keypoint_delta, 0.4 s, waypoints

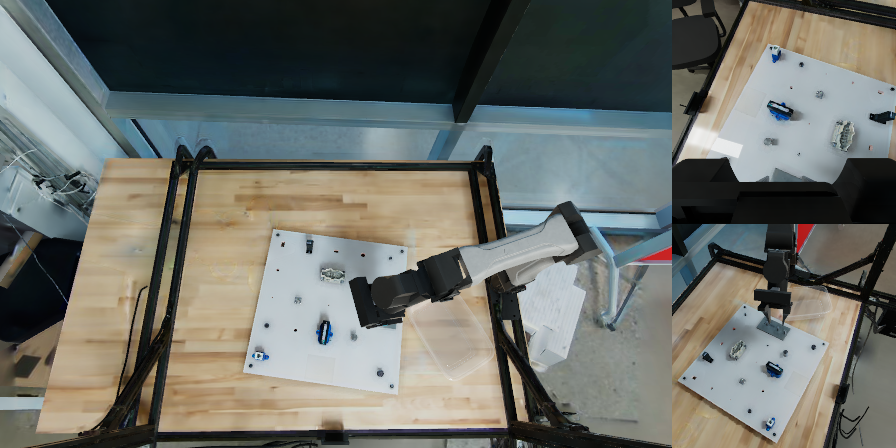R 114 897 165, -55 82 -13, -25 -1 97, 40. Camera 1052, 2 92 39, 100 -3 0

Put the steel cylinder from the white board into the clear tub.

R474542473529513493517513499
